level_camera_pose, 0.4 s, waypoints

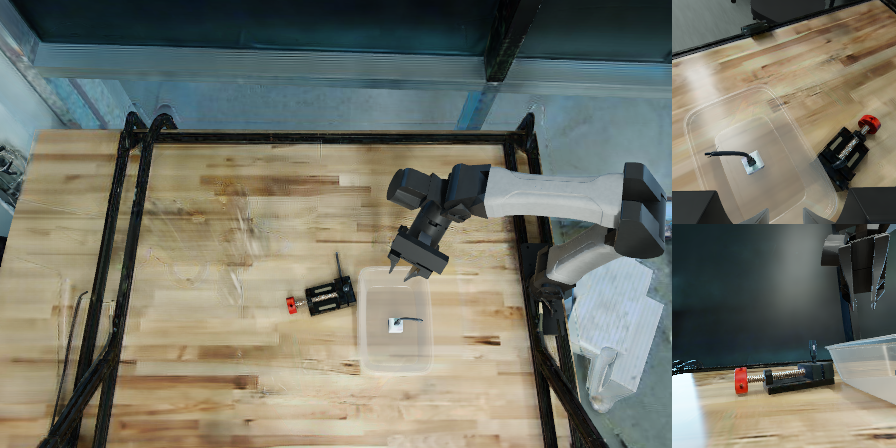R 131 950 291, -41 69 -60, -87 -11 47, 29. Camera 1083, 1 93 38, 100 -1 0
R533737323459569440413489547029

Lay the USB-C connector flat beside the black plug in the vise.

R534750316473551418404489525029
